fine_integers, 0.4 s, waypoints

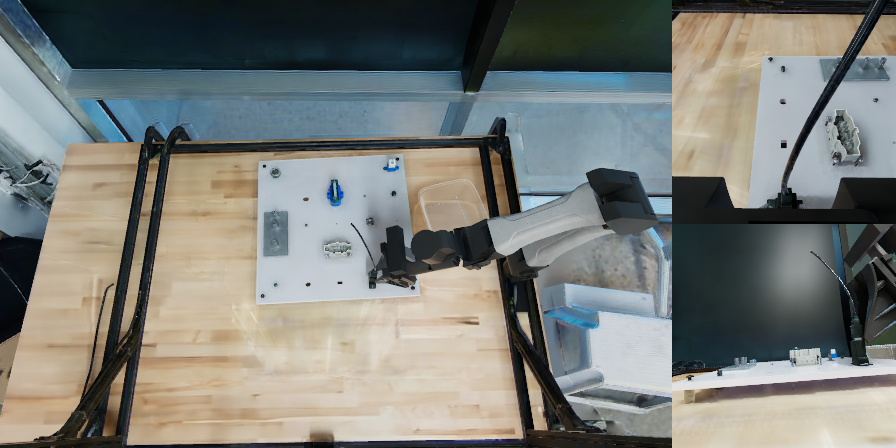R 331 26 75, 83 1 -55, 2 -100 0, 26. Camera 423 319 1069, 0 -39 -92, -100 1 -1
33061,2585,7474,-27630,-224,-14825,2585

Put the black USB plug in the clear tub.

33974,2493,8798,-27413,-226,-15227,2564
